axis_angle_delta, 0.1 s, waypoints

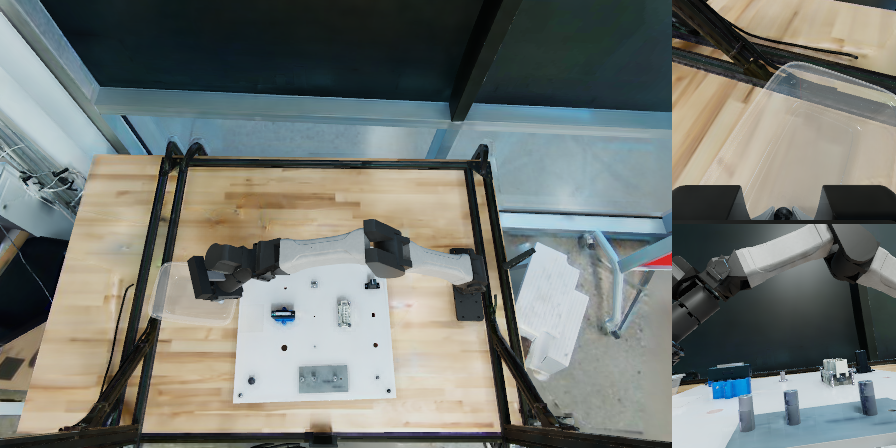R 646 47 47, 72 26 -65, 34 -94 -1, 13. Camera 378 291 1063, -3 -40 -91, -100 0 3

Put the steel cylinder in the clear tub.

position: 0.1 0.1 0.4; rotation: 0.42 -0.88 0.23 0.6; gripper: 0.0
